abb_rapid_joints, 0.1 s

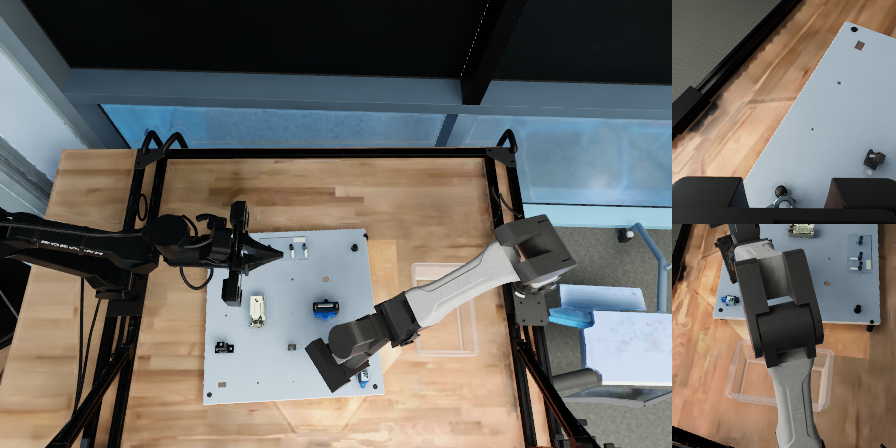R joints 22 113 72 -6 -8 -8, 437 199 60, 56 39 -73, 55 -83 -1, 16. Camera 449 305 1079, -1 -39 -92, -100 0 1
MoveAbsJ [22.2,113.2,72.0,-6.3,-8.4,-7.8], vmax, fine, tool0;
g_MoveTo 16.3;

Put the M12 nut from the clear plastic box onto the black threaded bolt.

MoveAbsJ [22.1,113.2,72.2,-5.7,-8.1,-7.6], vmax, fine, tool0;
g_MoveTo 0.0;
